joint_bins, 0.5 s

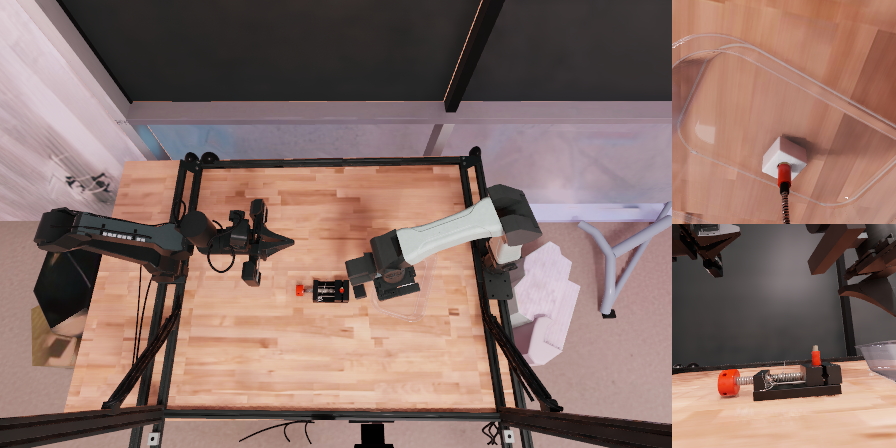R joints 12 108 82 -76 0 0, 248 51 113, -20 -5 -98, 21 -98 1, 62. Camera 447 319 1068, -1 -39 -92, -100 0 0

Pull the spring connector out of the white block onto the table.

128 151 125 136 128 128 174
